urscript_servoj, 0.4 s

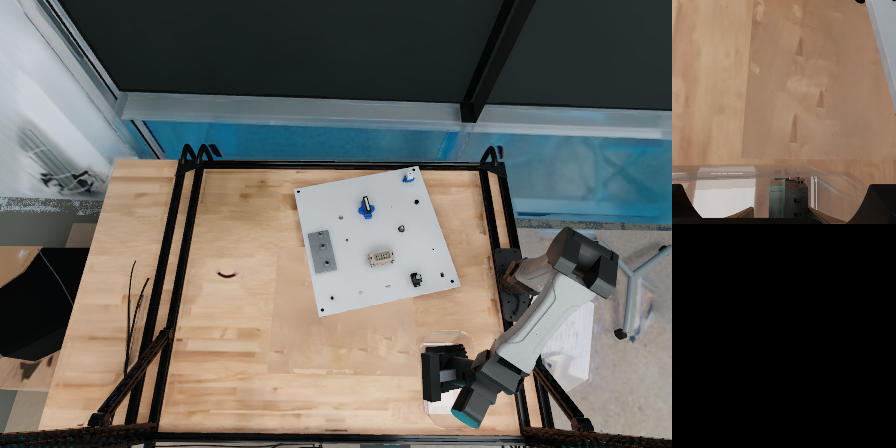R joints 56 100 59 -43 32 47, 216 202 38, 50 -22 -84, 4 -96 28, 46. Camera 464 311 1047, 1 -42 -91, -100 -2 0
servoj([0.9703, 1.7448, 1.0381, -0.7475, 0.5664, 0.8257])
rq_move(96)

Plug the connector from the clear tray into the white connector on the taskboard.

servoj([0.9905, 1.7452, 1.0735, -0.7964, 0.5721, 0.8519])
rq_move(97)
